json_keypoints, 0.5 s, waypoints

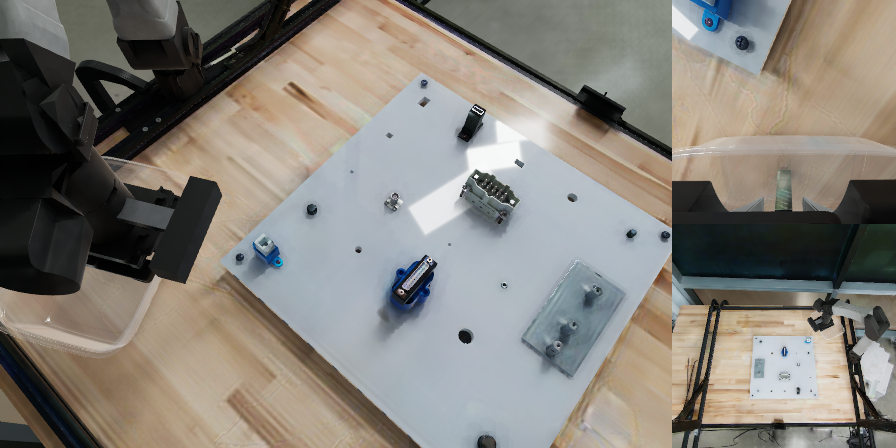R 151 -221 52, -1 1 -100, 46 -89 -2, 38. Camera 487 -211 534, -30 33 -89, 74 67 0
{"arm": {"points": [152.5, -221.9, 172.1, 137.7, -194.7, 52.6, 164.3, -246.3, 51.7]}}

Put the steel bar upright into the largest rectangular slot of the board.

{"arm": {"points": [152.9, -222.2, 172.1, 147.7, -211.7, 52.2, 156.8, -229.4, 51.9]}}
